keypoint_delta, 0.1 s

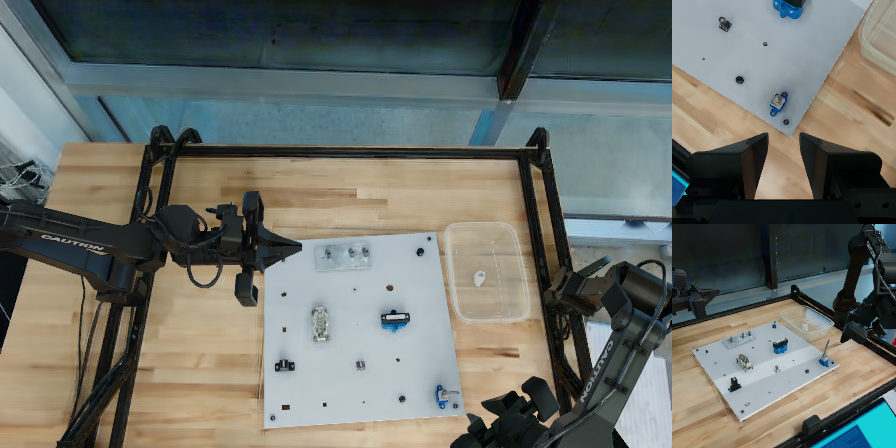R 240 882 68, -29 89 36, 82 3 57, 29. Camera 1028, 0 90 43, 100 0 0

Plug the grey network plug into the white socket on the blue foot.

done
